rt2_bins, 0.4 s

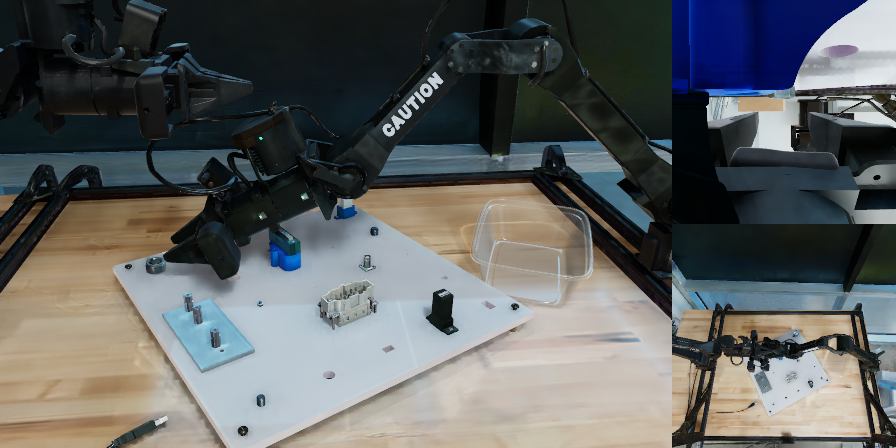R 639 -63 62, 91 -5 -42, 6 100 1, 44. Camera 512 630 428, -10 -89 -44, -99 11 0

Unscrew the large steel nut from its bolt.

0 133 124 125 129 130 128 113
